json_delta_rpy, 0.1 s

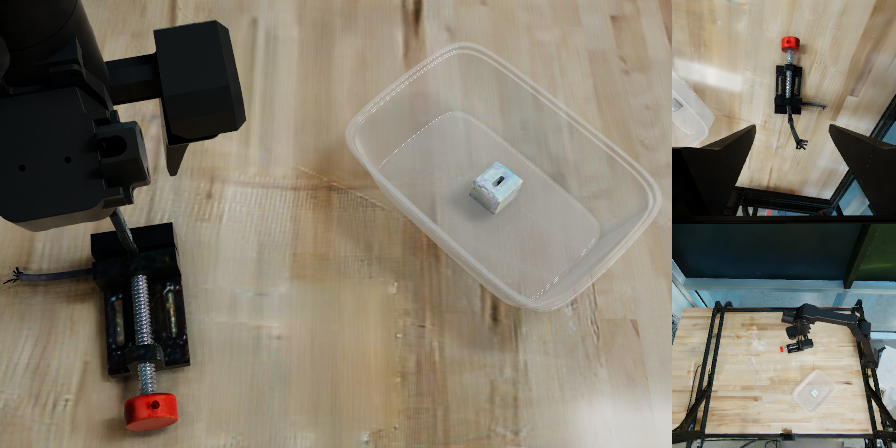R 383 -105 144, 0 0 -100, 23 -97 0, 86. Camera 637 38 556, -47 1 -88, -1 100 1

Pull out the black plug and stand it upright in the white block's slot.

{"arm": {"position": {"x": -0.9, "y": 0.1, "z": -1.2}, "rotation": {"roll": 0.1, "pitch": 0.4, "yaw": 0.4}}}
